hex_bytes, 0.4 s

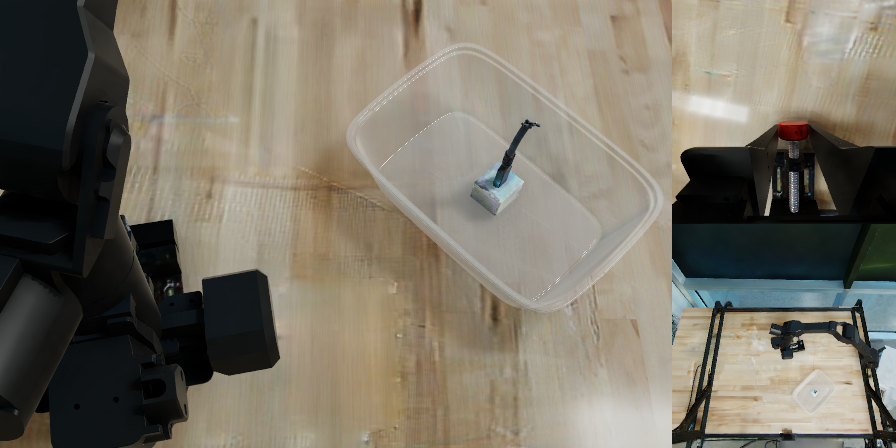R -119 526 147, 9 97 -24, -98 5 -18, 33. Camera 556, 1 88 47, 100 -1 0

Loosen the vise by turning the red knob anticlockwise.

802825801B5E7FD8F8AA3
